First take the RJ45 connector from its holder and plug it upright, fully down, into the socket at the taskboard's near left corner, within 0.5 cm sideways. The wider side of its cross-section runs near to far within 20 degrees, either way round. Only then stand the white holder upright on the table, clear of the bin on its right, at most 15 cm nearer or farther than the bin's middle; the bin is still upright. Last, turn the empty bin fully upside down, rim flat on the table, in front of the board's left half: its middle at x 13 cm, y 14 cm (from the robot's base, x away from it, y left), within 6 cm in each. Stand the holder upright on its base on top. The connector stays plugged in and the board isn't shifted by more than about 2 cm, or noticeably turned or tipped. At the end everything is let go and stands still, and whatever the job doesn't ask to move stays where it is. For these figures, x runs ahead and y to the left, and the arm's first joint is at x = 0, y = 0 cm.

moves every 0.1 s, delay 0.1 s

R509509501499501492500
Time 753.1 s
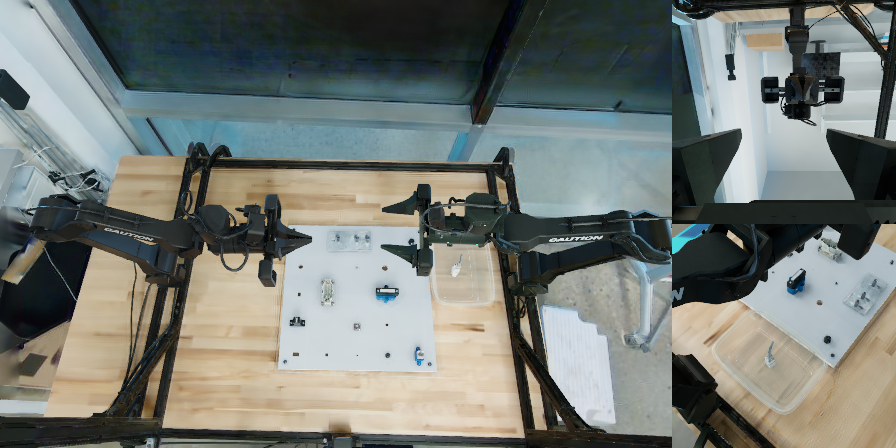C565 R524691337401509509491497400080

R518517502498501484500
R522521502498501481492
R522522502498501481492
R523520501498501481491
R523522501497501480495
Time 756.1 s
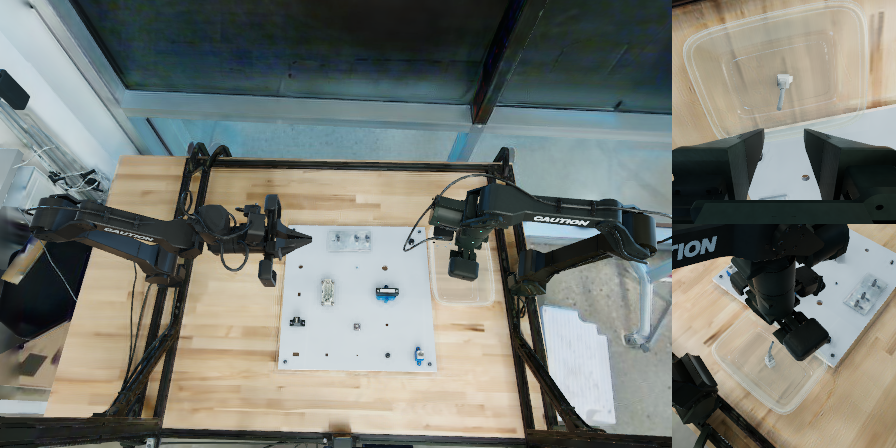C565 R575735340499600500476500403037

R503503500
R501502500
hold
hold
R506514498500500500493
R512527496500500500493
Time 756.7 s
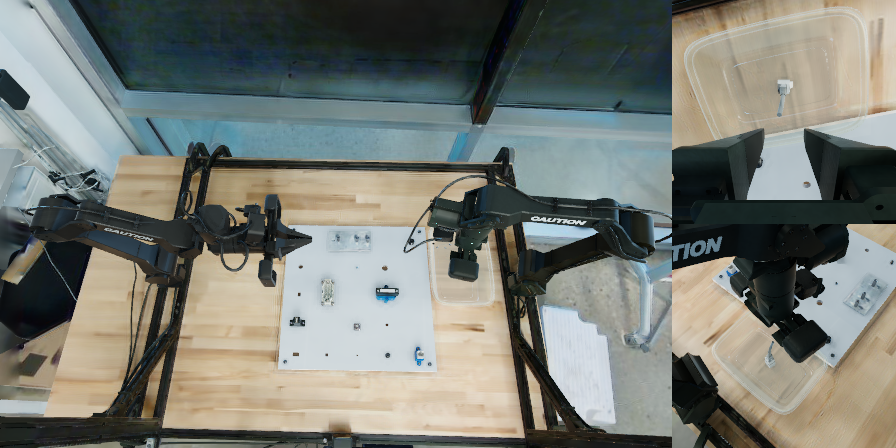C565 R576737340501600500476500403036

R514529496
R509530497
R506532498
R503525498
R502515499
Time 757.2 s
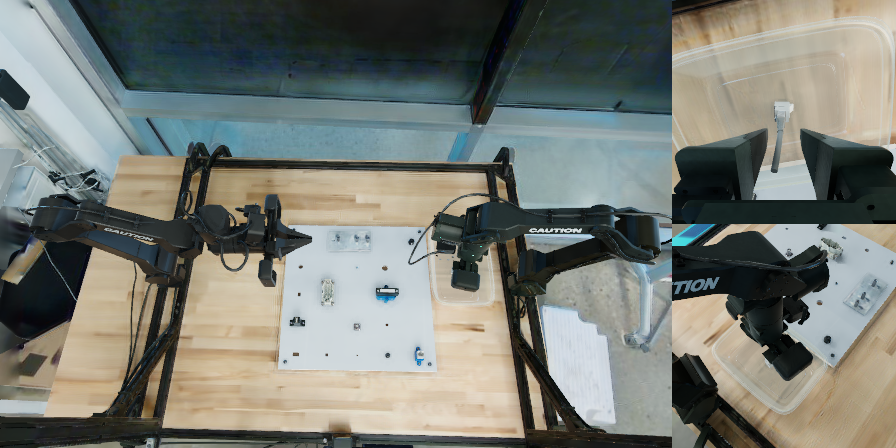C565 R580751338501600500477500403030

R501510500
R500508500
R499505500
R500503500
R501502500
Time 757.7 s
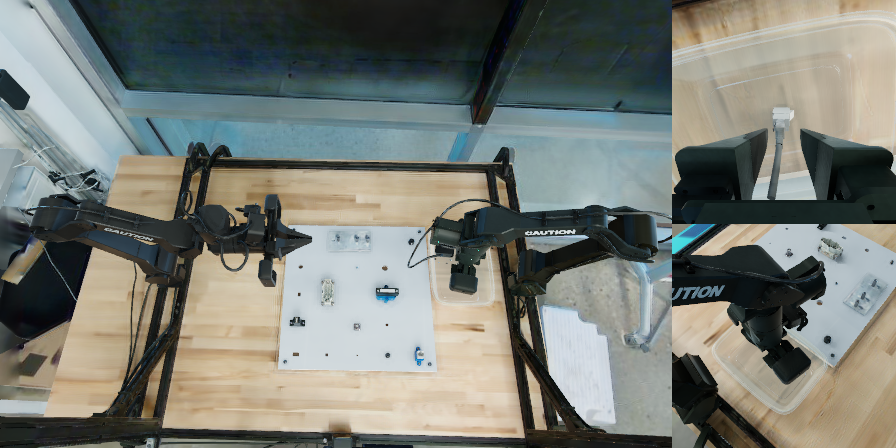C565 R581755338501600500477500403030

R501501500500500500470
R500501500500500500470
R500501500500500500483
R500500500500500500493
R501500500500500500493
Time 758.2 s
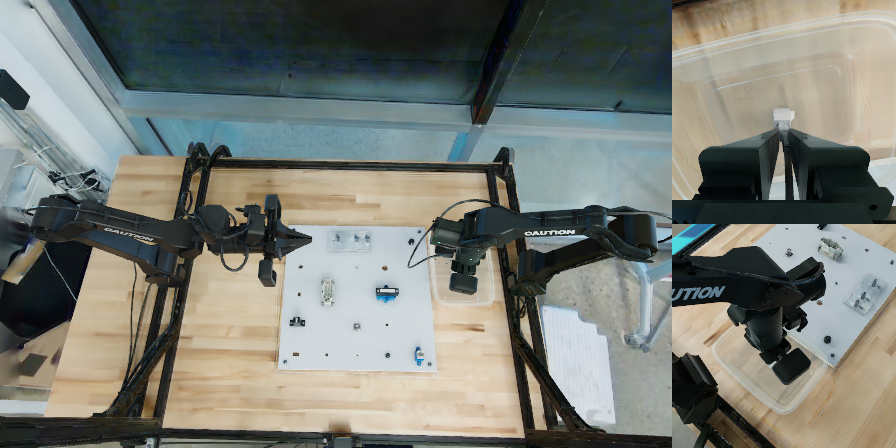C565 R581755338501600500476500403008

R500500500500500500493
R500497500
R500493500
R500480500
R500470500
R500478500
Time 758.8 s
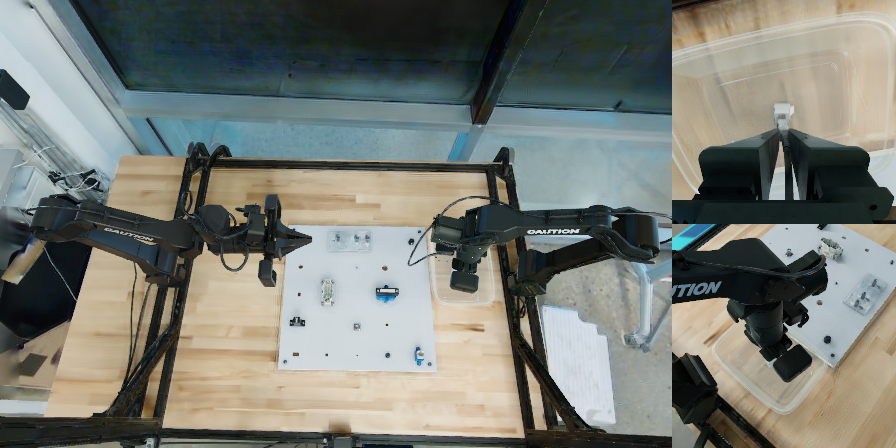C565 R580750338501600500476500403008

R500493500
hold
hold
hold
hold
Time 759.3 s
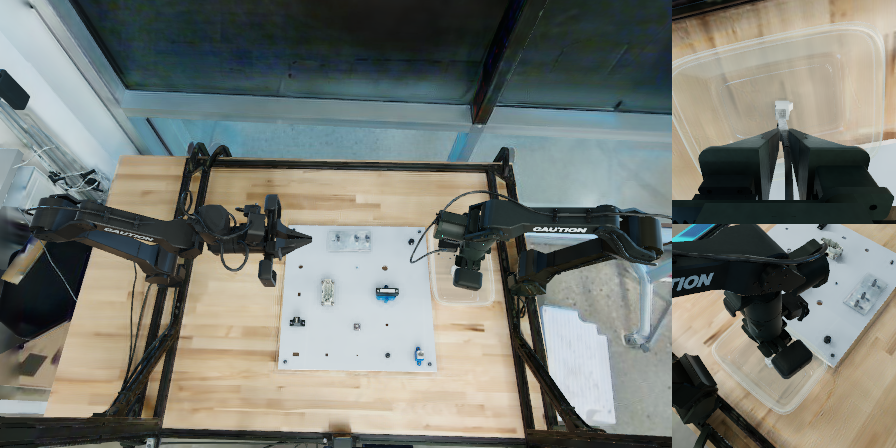C565 R581747338501600500476500403008

R493486486501499501493
R486471472502498501493
R482478466503497502493
R483492466503497502493
R483500467503496503493
R489499480502497502493
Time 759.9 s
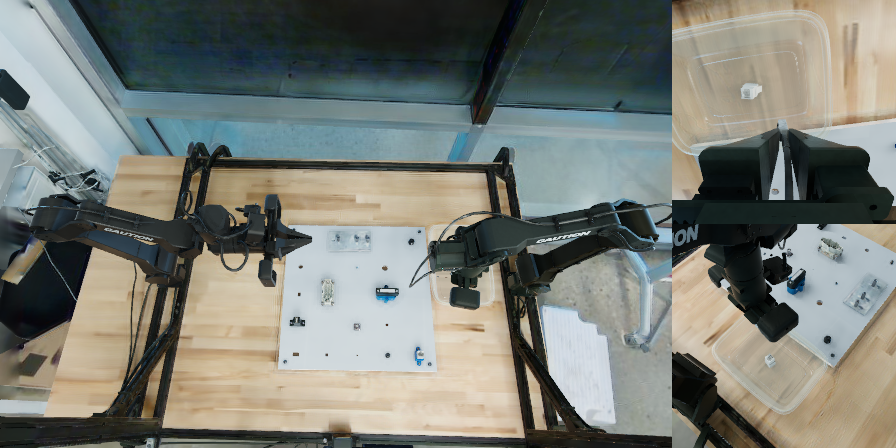C565 R574740324499600504481504402008

R489499481502498501493
R486499474503497502493
R483500466503496502493
R489500479502498502493
R489499480502498502493
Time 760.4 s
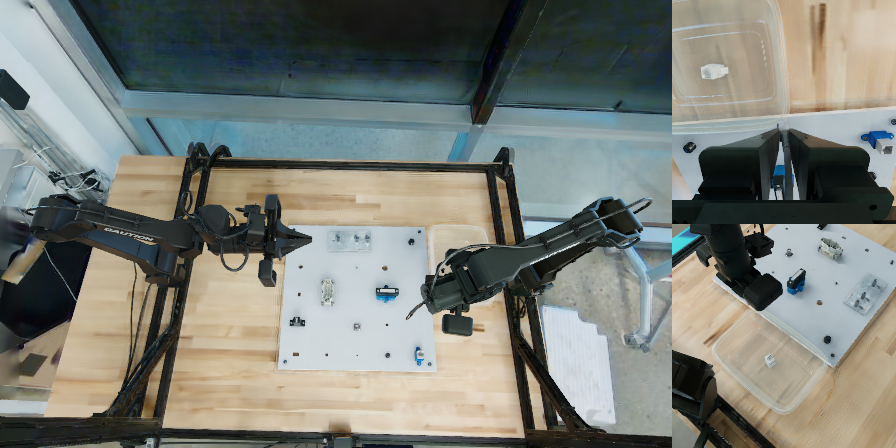C565 R567740312496599509486508401008

R486499474503497501493
R483499467503496502493
R489500480502498502493
R489500480502498501493
R485499473503497501493
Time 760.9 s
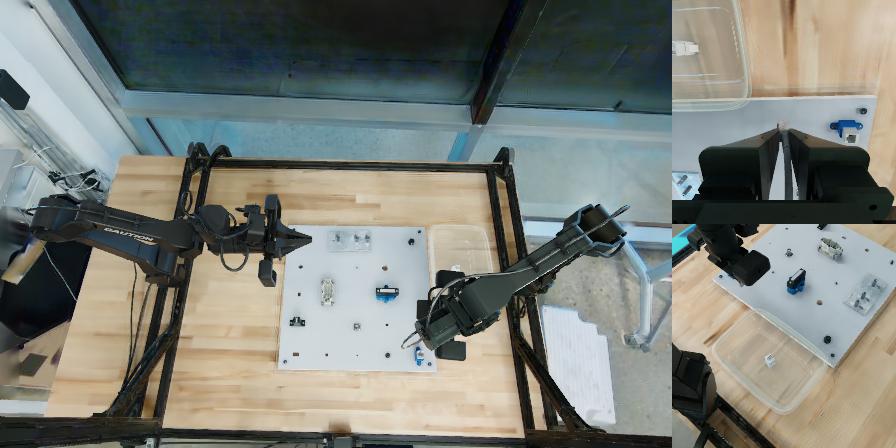C565 R560740301493599514491513401008

R484499469503496502493
R490499480502498502493
R492501484
R492502484501499500493
R492502484
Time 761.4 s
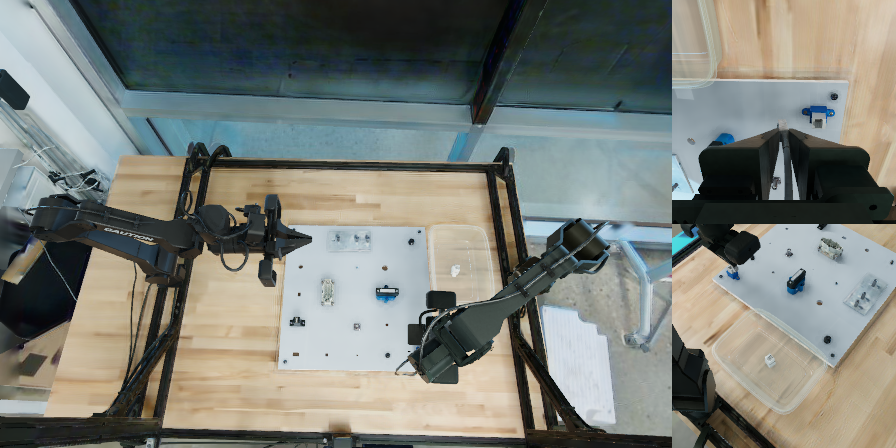C565 R554740290491598517494517402008

R494502487
R496501490
R497501492500499501493
R497501493
R497501494
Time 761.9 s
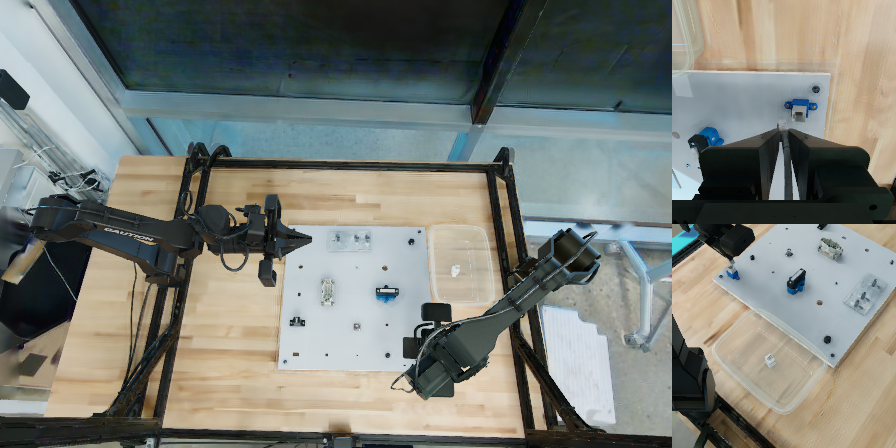C565 R551742285490598518496517402008

R497501494
R497500494
R498500495
R499500497
hold
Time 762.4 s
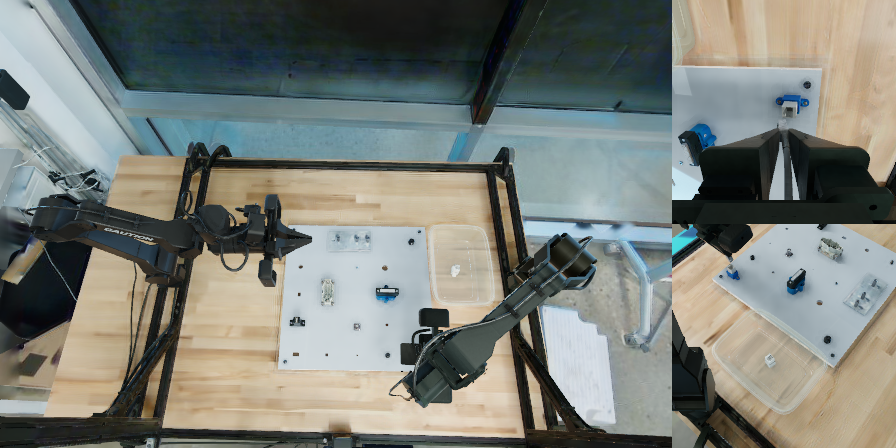C565 R550742282490598518496517402008

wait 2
R500502500
R499505499
R499506500
R500504500
R500504500
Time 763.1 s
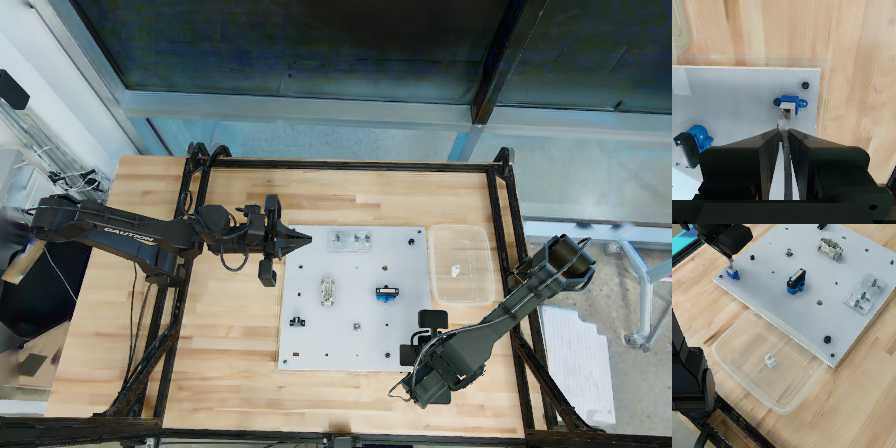C565 R550744282490598518496517402008

R500505500
R500506499
R500504500
R499504500
R499505500
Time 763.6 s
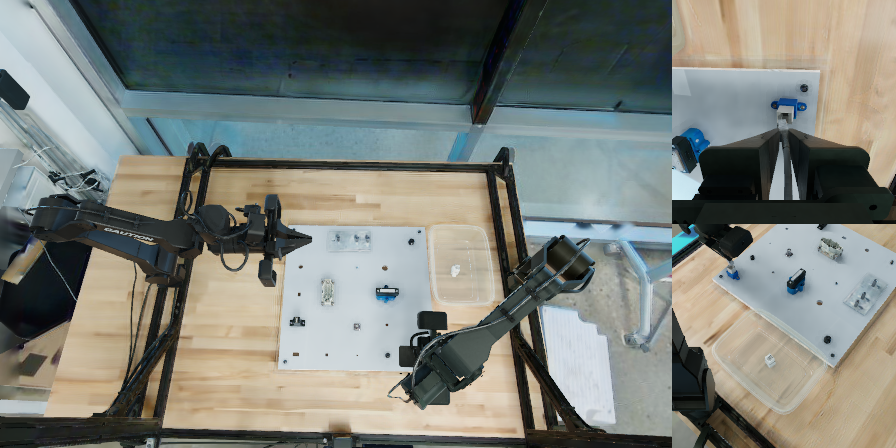C565 R550746282490598518496517402008

R500505500
R500504500
R501504500
R500500500
hold
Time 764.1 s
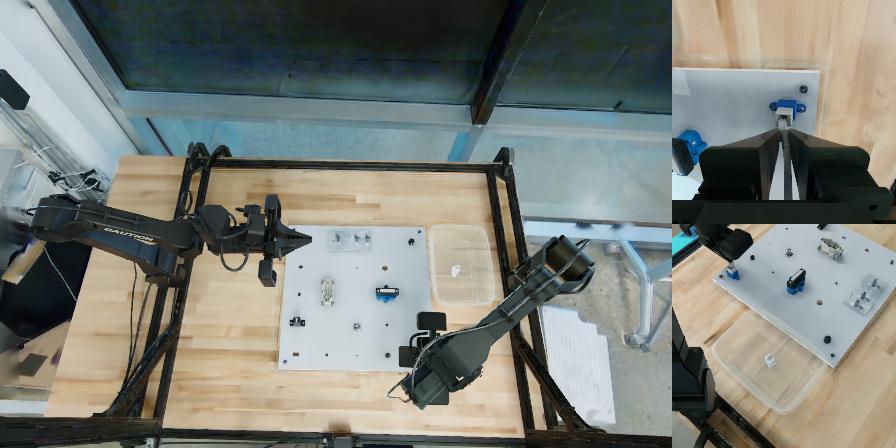C565 R550747282489598518496517402008

hold
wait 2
R502500499
R503500498
R504500498
R504500498
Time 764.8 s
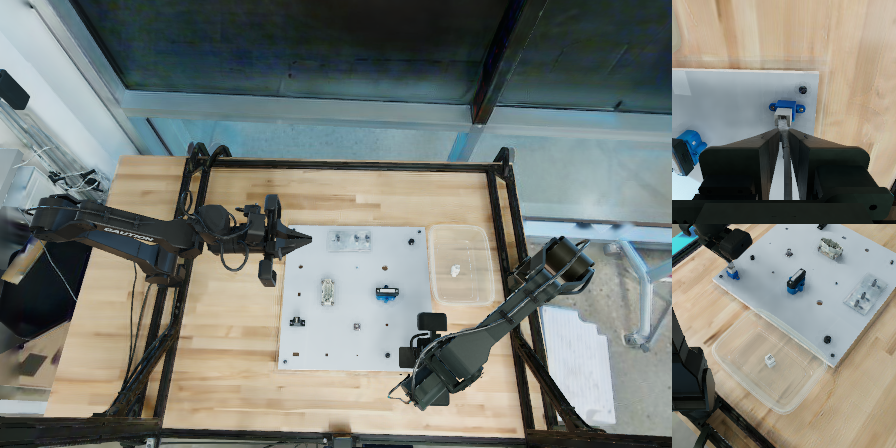C565 R550747281489598518496518402008

R504501499
R503500498
R502501499497499499493
R501502499495499497493
R500502500494499496493
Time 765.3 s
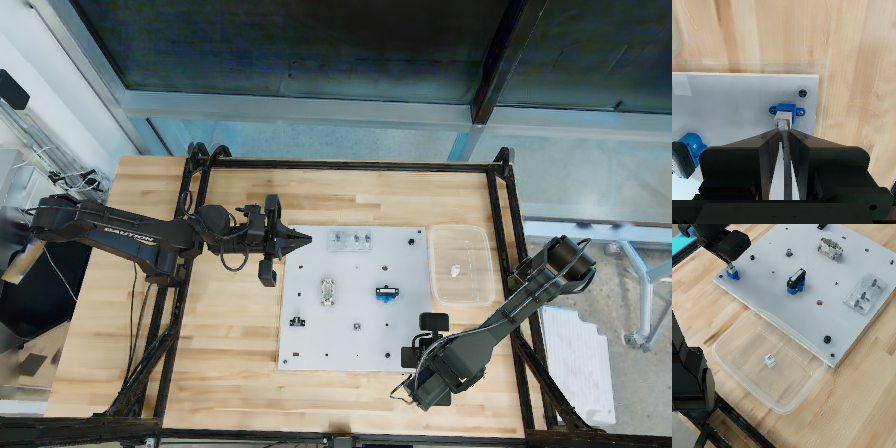C565 R551748281490598517495517402008

R500501500493499496493
R501501500493499495493
R500500500493499495493
R500500499493499496493
R500501499494499496493
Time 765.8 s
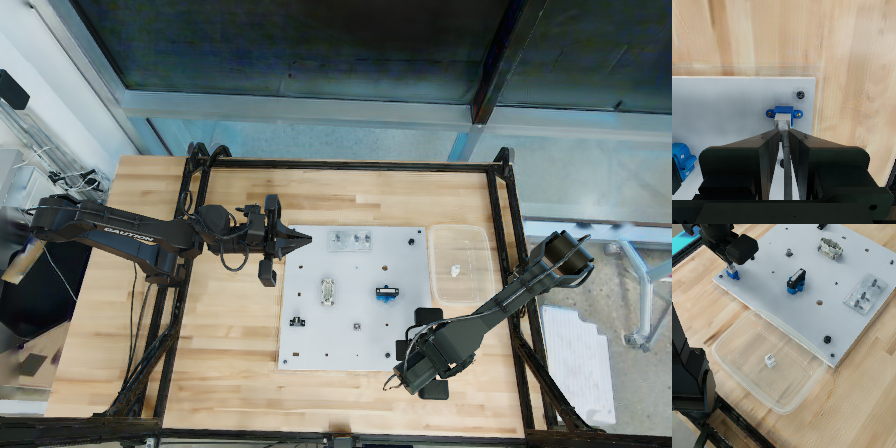C565 R550748282497600506497506400008

R500501500496499497493
R499500500
hold
hold
hold
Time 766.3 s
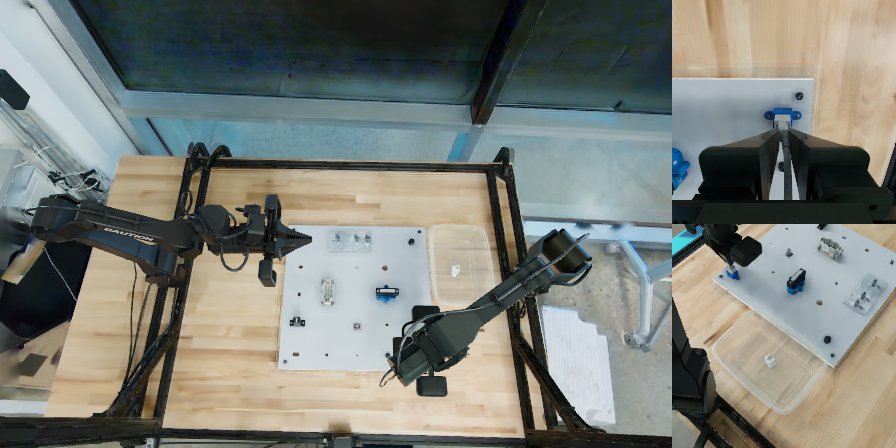C565 R550749282500600501498501400008

R500500500
hold
R500500500
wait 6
R499502501
R498504501
R499506501
R500506501
R500504501
R500504501
R500500500
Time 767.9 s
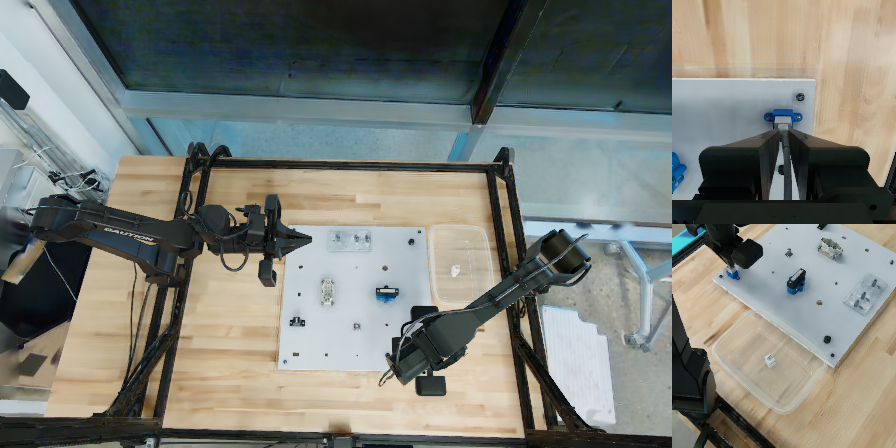C565 R550750282500600500498500400008

R500500500
hold
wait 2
R500502501
R501504502
R501505501
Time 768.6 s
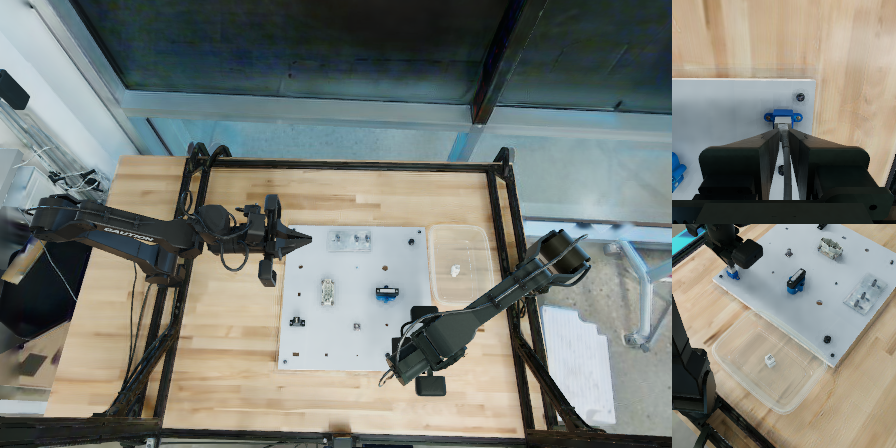C565 R550750282500600500498500400008

R500500500
R500500500
hold
hold
hold
